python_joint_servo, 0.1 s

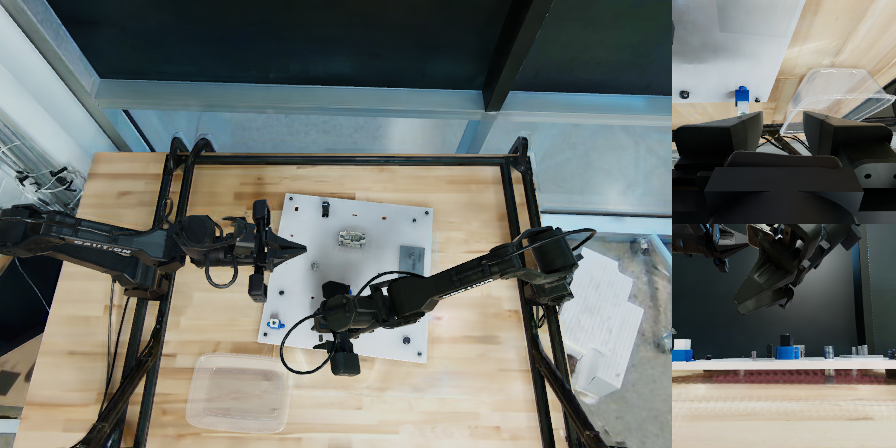R joints 13 114 78 -9 0 8, 517 119 104, 69 16 -71, -12 99 10, 35. Camera 467 283 1053, 1 -41 -91, -100 0 -1
arm.servo_j([0.226, 1.997, 1.361, -0.154, -0.001, 0.146])
arm.gripper.move(0.035)

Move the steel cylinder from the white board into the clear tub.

arm.servo_j([0.217, 1.862, 1.191, -0.107, 0.005, 0.064])
arm.gripper.move(0.036)
